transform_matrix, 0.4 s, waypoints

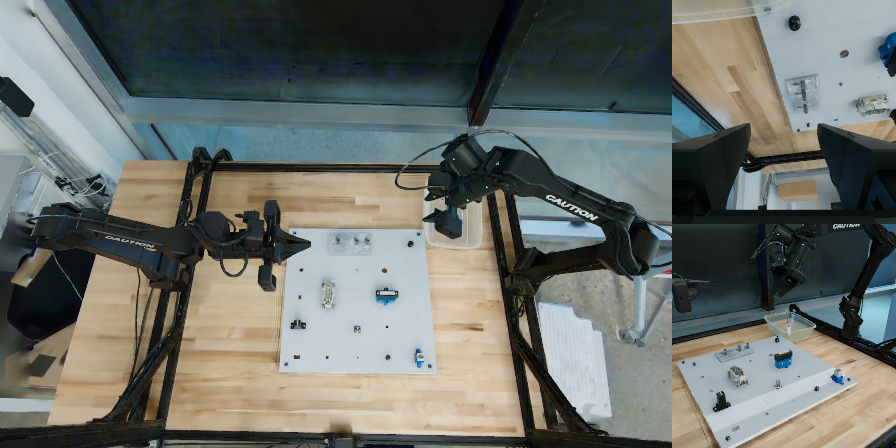R 263 -129 205, 53 -4 -85, 17 98 6, 55. Camera 467 306 1038, 2 -43 -90, -100 -2 -1
matrix: -0.831 0.174 0.529 0.263 0.179 0.983 -0.043 -0.129 -0.527 0.059 -0.848 0.205; gripper: 0.055

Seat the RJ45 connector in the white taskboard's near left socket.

matrix: -0.944 0.224 0.241 0.221 0.224 0.974 -0.027 -0.167 -0.241 0.029 -0.970 0.179; gripper: 0.046
